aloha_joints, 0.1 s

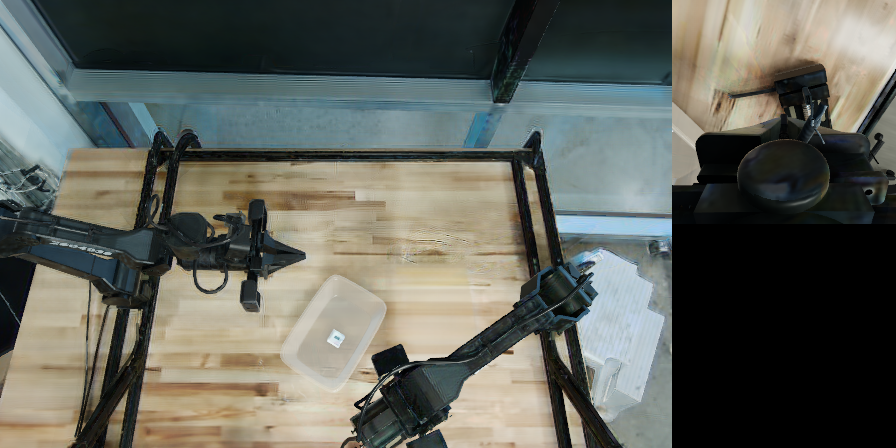R joints 33 125 111 -76 0 12, 354 231 114, 0 1 -100, -37 93 1, 6. Camera 474 298 1051, 1 -42 -91, -100 -1 0
[0.579, 2.186, 1.943, -1.328, -0.001, 0.205, 0.07]

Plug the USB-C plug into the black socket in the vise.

[0.599, 2.181, 1.927, -1.317, 0.000, 0.144, 0.00]
